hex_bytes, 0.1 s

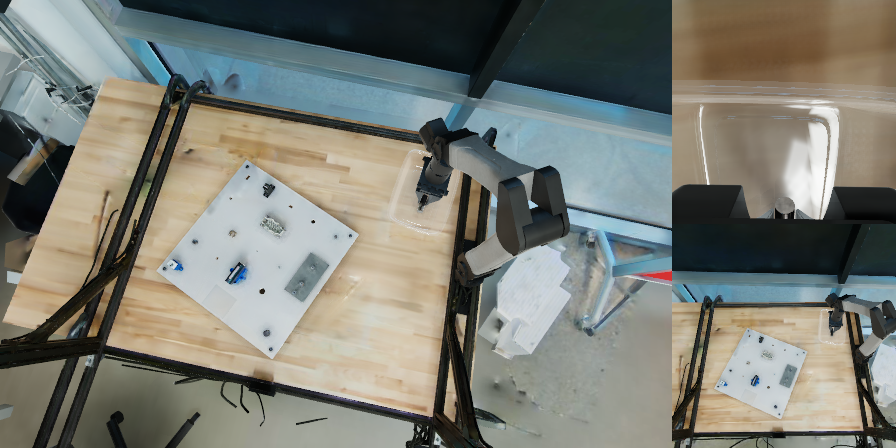R 241 929 304, 1 100 -3, 94 -1 -33, 18. Camera 945, 0 97 25, 100 0 0

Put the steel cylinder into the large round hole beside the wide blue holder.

7FF8007EB800800800FFF
